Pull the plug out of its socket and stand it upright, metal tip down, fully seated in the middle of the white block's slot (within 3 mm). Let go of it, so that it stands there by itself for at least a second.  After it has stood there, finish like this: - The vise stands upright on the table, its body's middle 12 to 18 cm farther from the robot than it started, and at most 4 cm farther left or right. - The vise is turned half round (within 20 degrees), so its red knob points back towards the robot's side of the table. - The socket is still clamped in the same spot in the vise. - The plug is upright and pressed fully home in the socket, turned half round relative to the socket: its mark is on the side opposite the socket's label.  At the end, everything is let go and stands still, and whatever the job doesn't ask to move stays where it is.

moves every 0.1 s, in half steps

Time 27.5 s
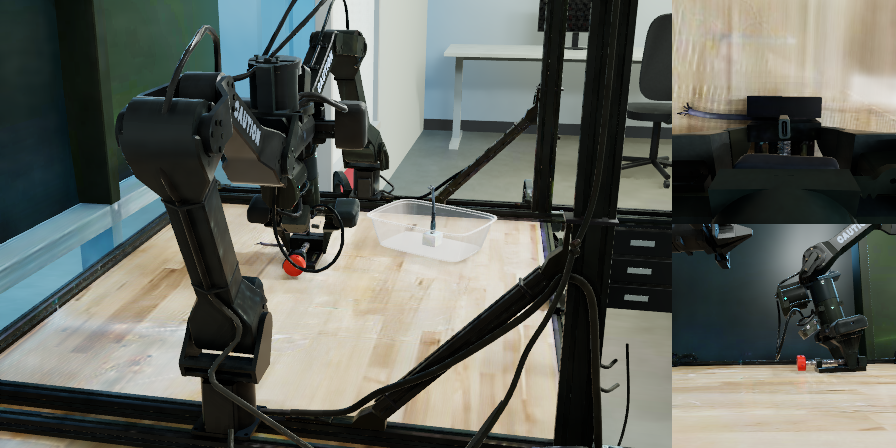C518 R483629594504597526598501482059

R500502500500500500486
R500500500500500500486
R499488498
R498476497
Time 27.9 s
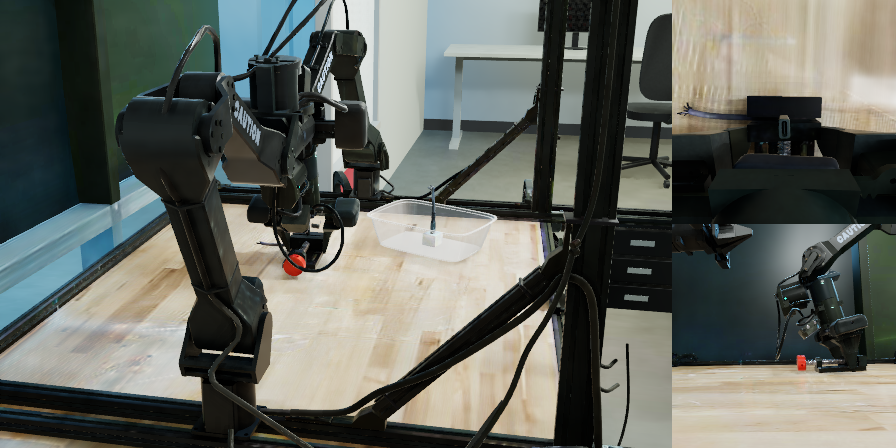C518 R483628594504596526598501482059

R498480497
R498490497
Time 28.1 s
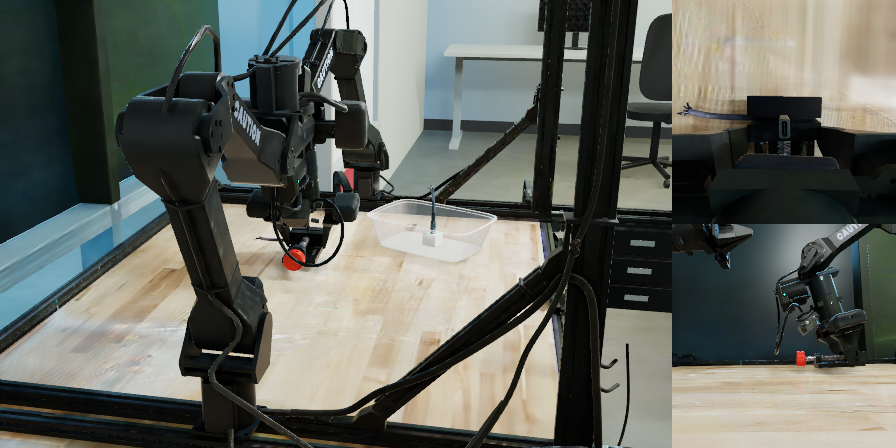C518 R482626593504596526598501482059

hold
hold
R499498494500486500490
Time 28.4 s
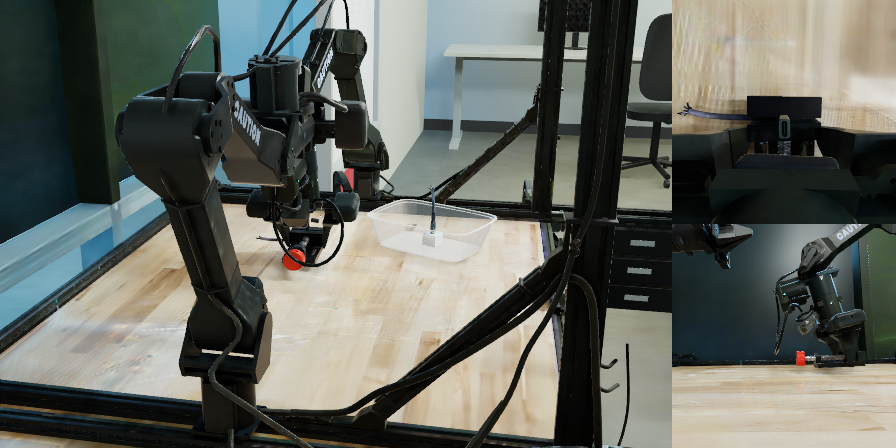C518 R482626593504596526599501483059

R498498489500470500490
R497498483500460500490
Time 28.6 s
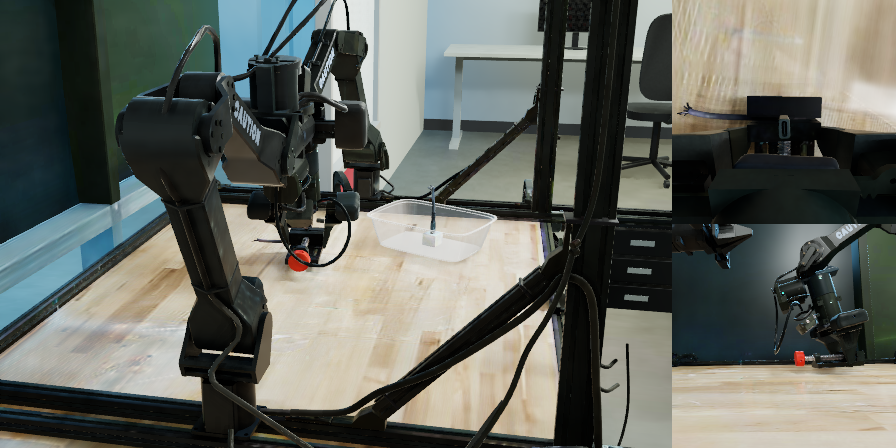C518 R482626592501596527600500495059

R496500481500460500490
R496498477498456501490
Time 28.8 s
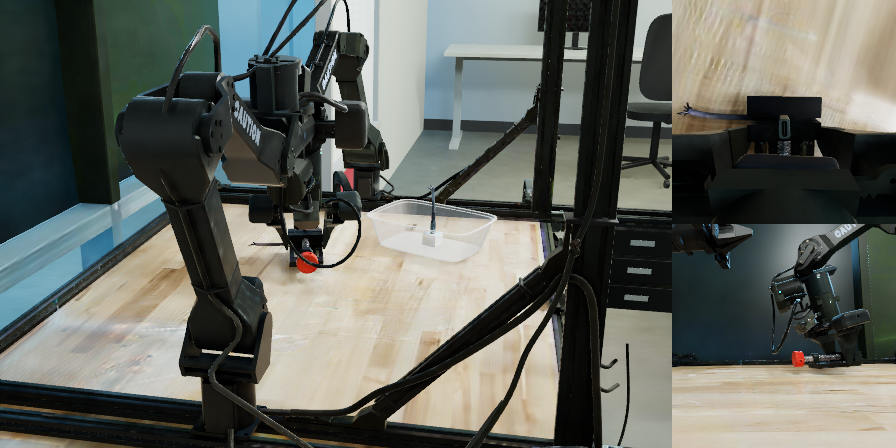C518 R482626590498596526600500509059

R496498477498452501490
R494498474500450500490
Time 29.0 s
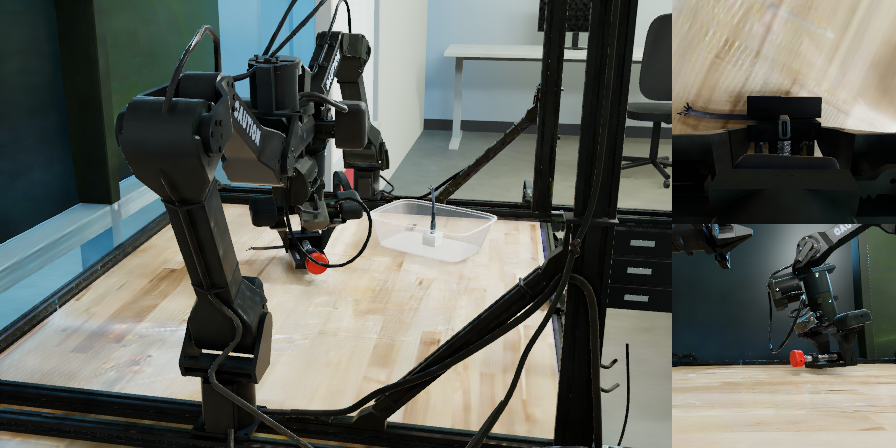C518 R482626587493597525597500526059

R494498471500448500490
R493498469500446500490
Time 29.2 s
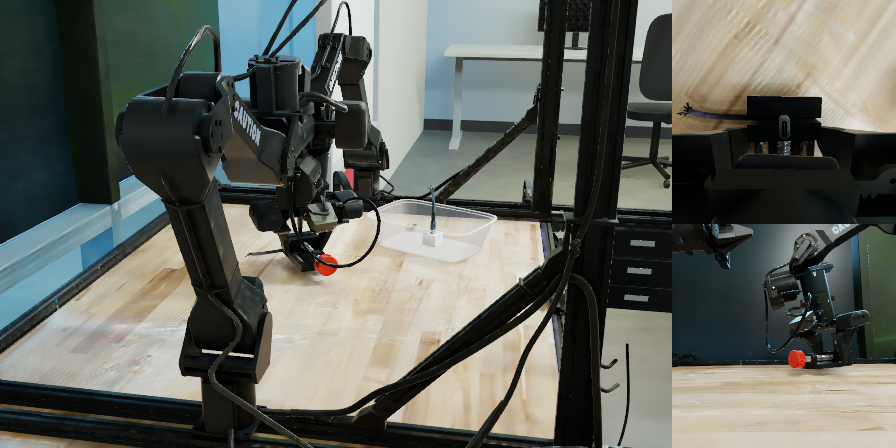C518 R482626584489597524590499543059

R494498466500444500490
R493498465500442500490
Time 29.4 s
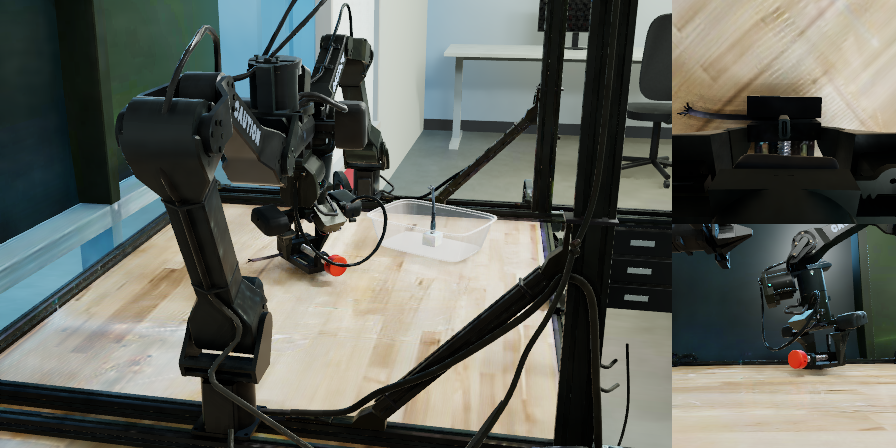C518 R482626582487597522583499556059

R493498465501440502490
R492498463499438503490
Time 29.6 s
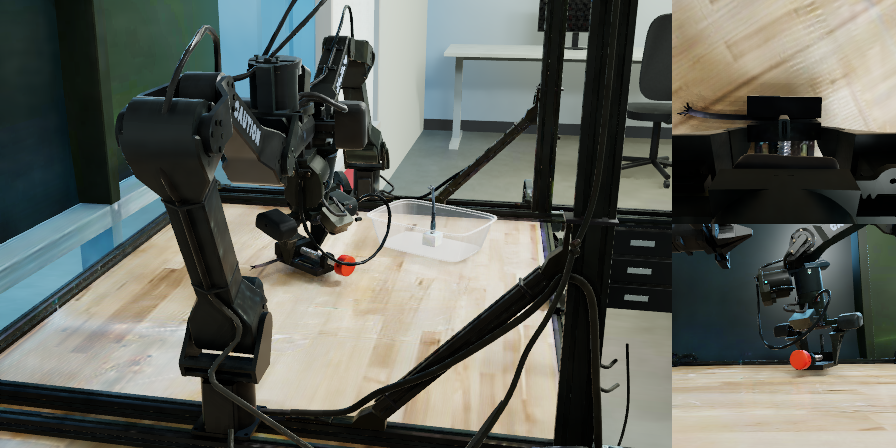C518 R481626578481596519566498575059

R492500463498438501490
R494502462500438500490
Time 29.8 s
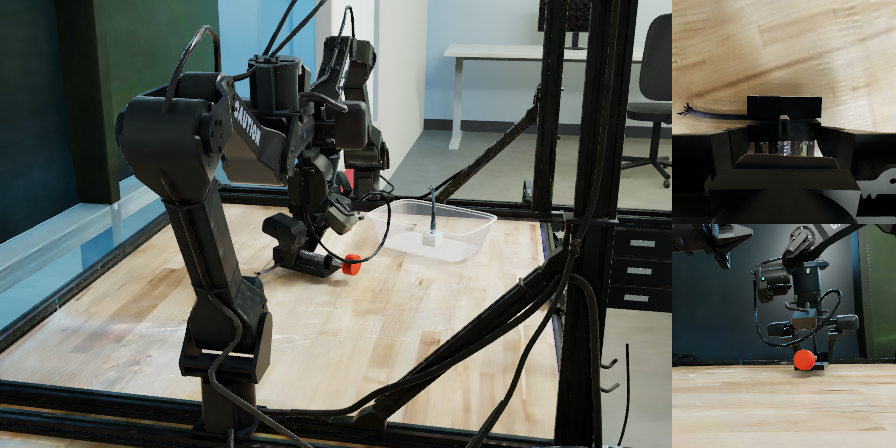C518 R481627574478597514548498588059

R494504459500438500490
R493506460499438503490
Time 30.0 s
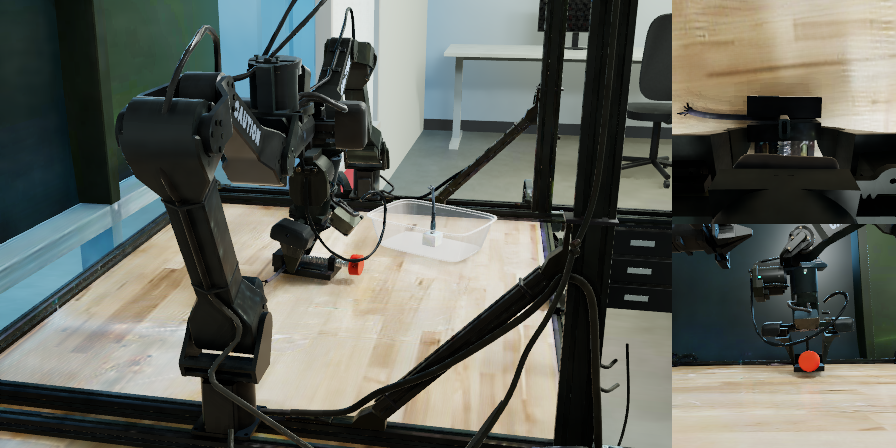C518 R481627571476597509528498596059

R494506459499436503490
R494506462501438502506
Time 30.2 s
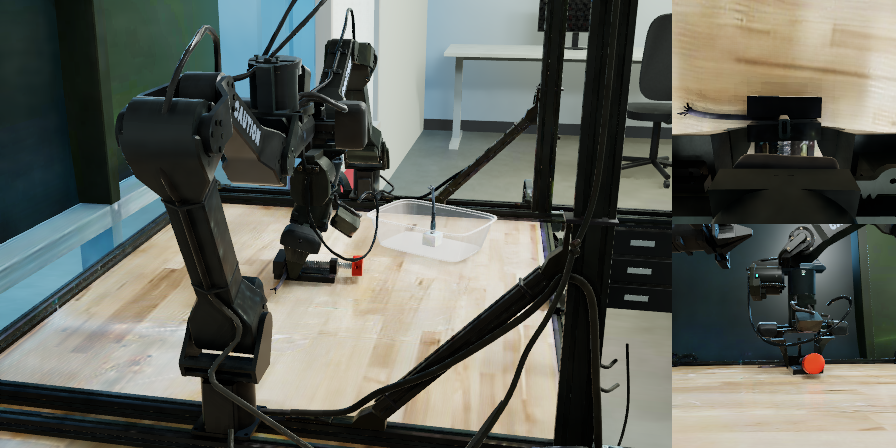C518 R481628567475597504506498600059

R494504462501438502500
R494500462498438504500
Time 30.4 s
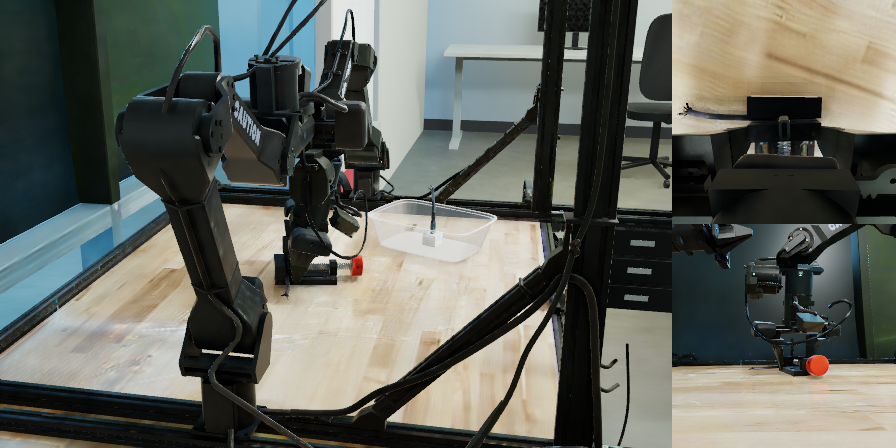C518 R480628563474597498485498599059

R495500464497438506500
R494500466498440508500
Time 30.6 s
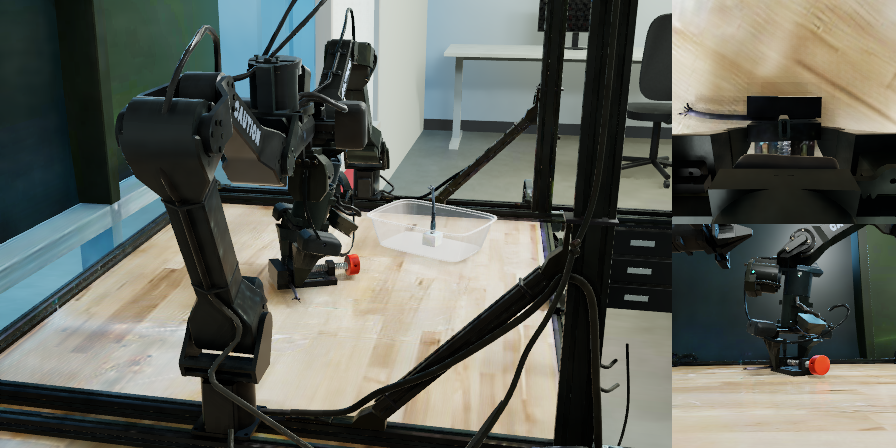C518 R480629560474596491464499593059

R494500466496444509500
R493498469495446508500
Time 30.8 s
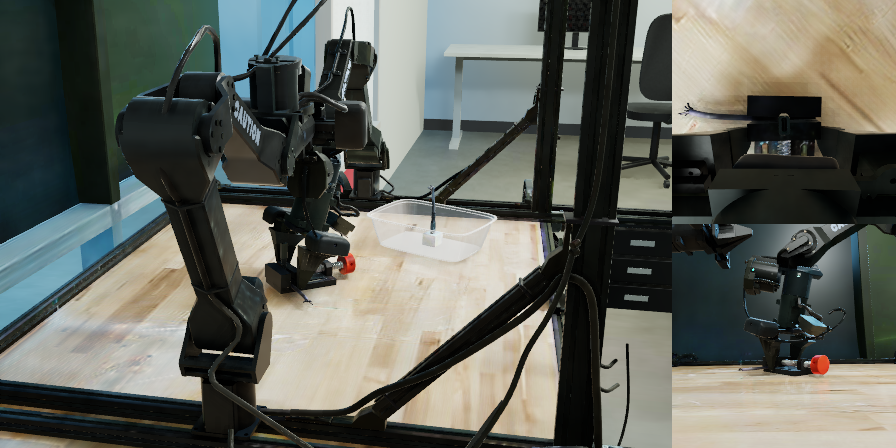C518 R480629557474595484446499584059

R496500470495446508500
R497500472493448509500
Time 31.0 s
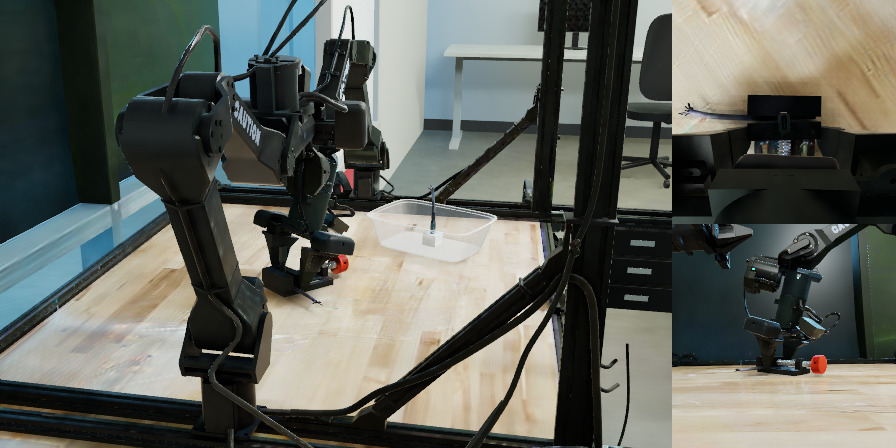C518 R479629554476594478432500573059

R496500474492452507500
R497500479492454507500
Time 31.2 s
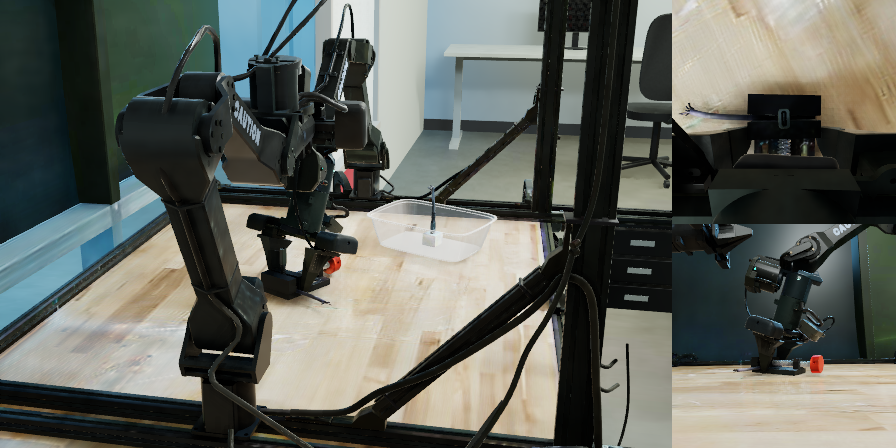C518 R479629552478594473423500564059

R498500480492456507500
R497500483491460505500
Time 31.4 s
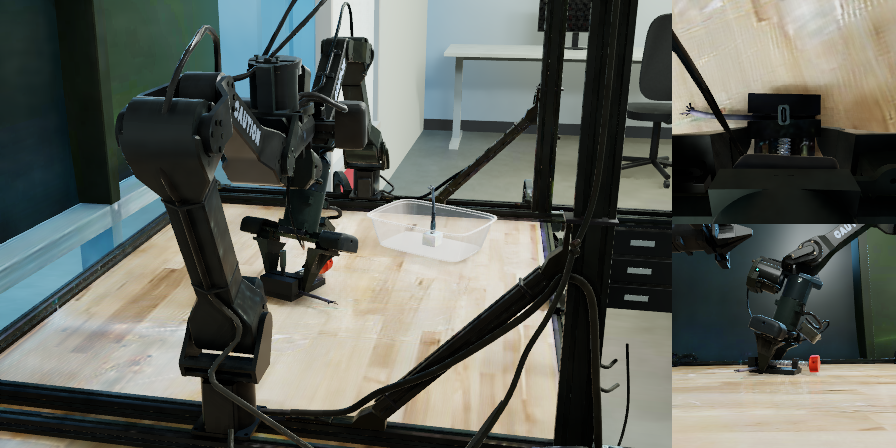C518 R479629550482592465412501548059

R499500487493464504500
R499502494497480502500
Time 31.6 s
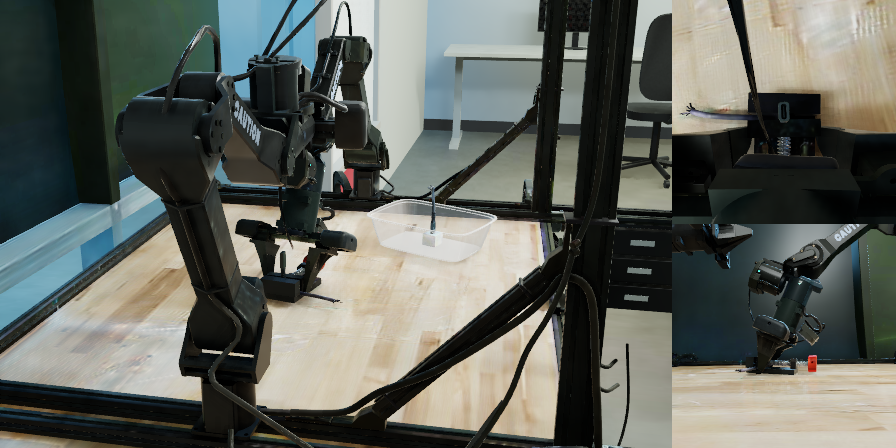C518 R478629549485591461407501538059

R499502498500494500500
hold
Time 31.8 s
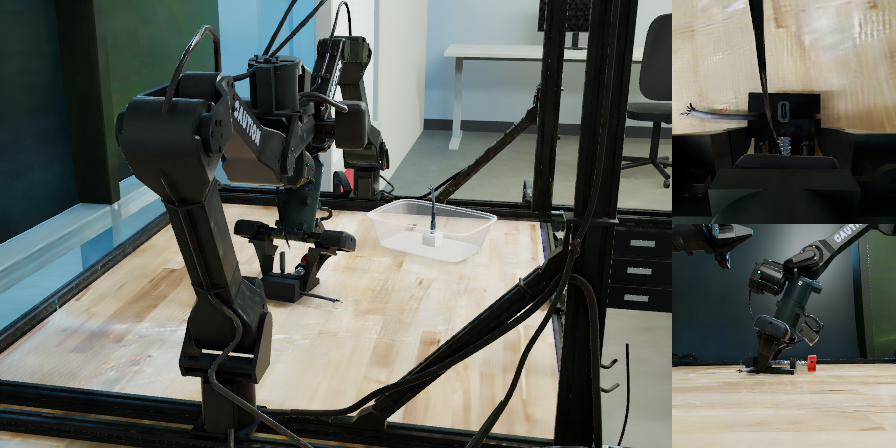C518 R478629549485591461407501537059

hold
hold
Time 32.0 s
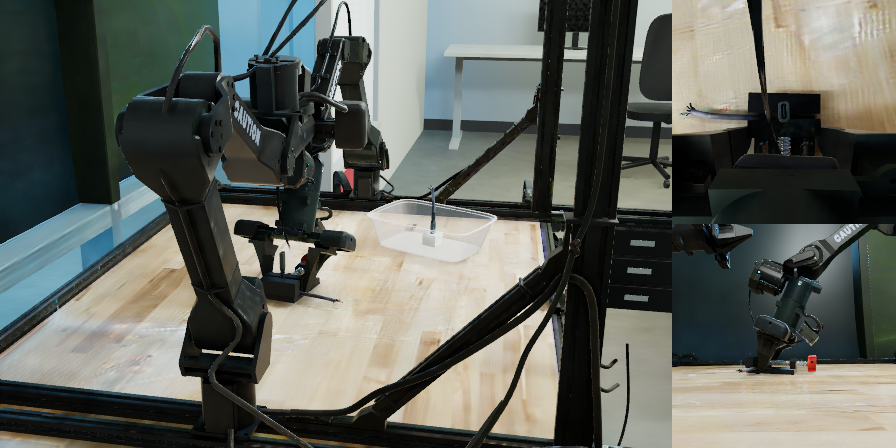C518 R478629549485591461407501537059

hold
R500500500500500500522
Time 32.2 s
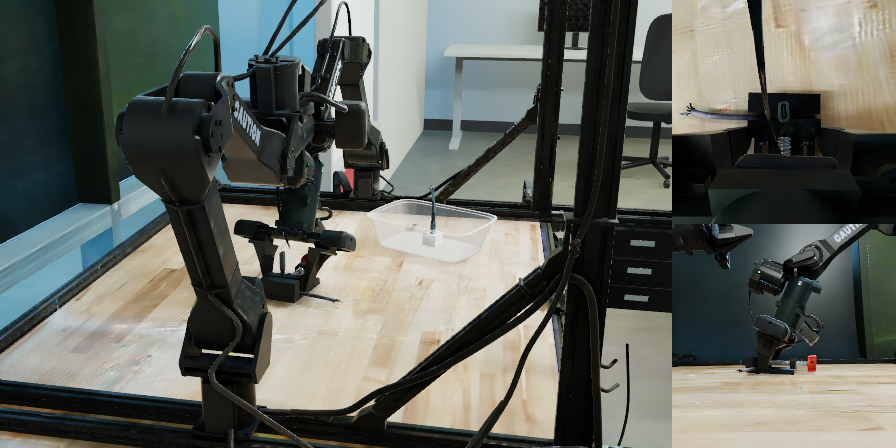C518 R478629549485591461407501537062

R502500499500498500522
R500500500500500500515
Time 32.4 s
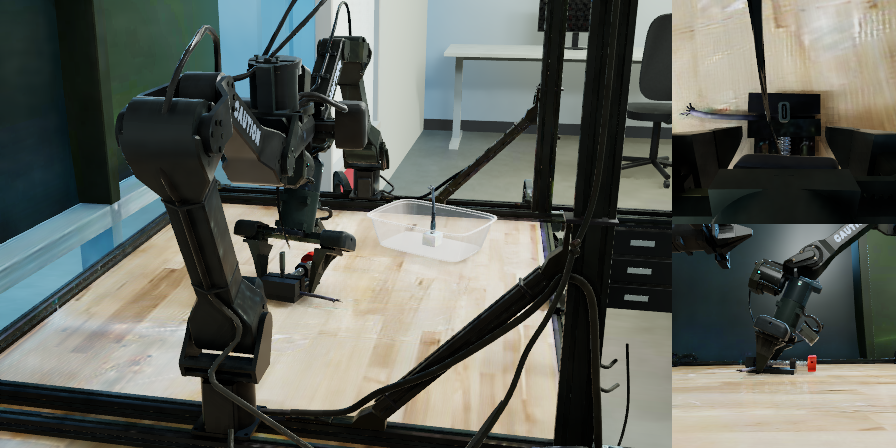C518 R478629549485591461407501537079

hold
hold
